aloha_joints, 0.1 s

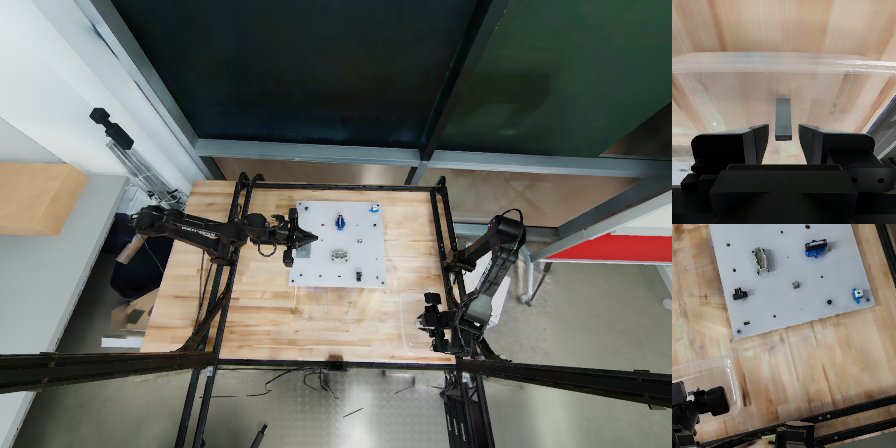R joints 71 87 44 -36 27 66, 161 230 48, 48 3 -88, -4 100 1, 29. Camera 475 318 1029, 0 -43 -90, -100 -3 1
[1.234, 1.515, 0.773, -0.625, 0.464, 1.147, 0.37]

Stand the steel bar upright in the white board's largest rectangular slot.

[1.235, 1.518, 0.771, -0.621, 0.464, 1.148, 0.00]
